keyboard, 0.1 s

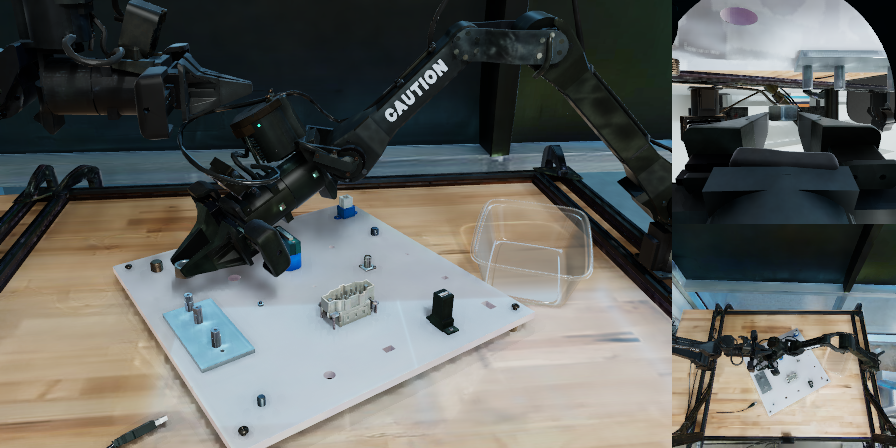R -173 346 599, -74 39 -55, 59 -1 -81, 25. Camera 428, 0 44 90, 100 0 0

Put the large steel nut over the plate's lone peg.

> d6 s12 e1 x14
